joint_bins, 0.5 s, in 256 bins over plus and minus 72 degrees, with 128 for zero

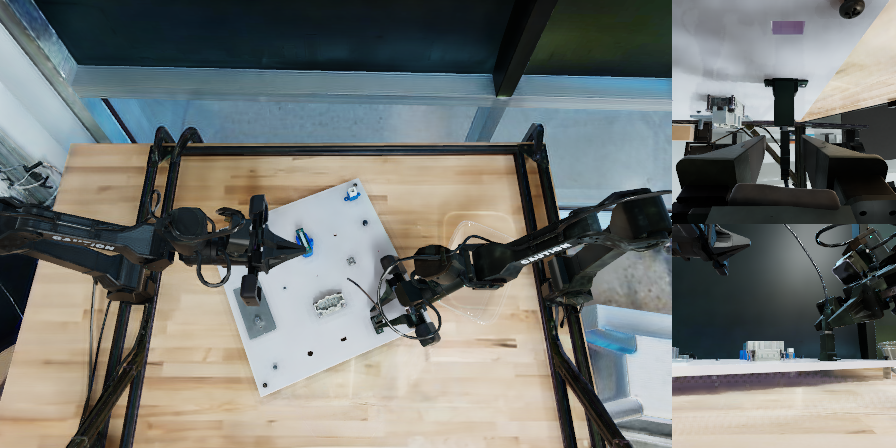R joints 2 89 32 25 -17 -11, 394 66 86, 79 33 -52, -38 92 0, 31. Camera 476 293 1029, 0 -42 -91, -100 1 -1

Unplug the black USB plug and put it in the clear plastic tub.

128 128 128 128 128 128 0
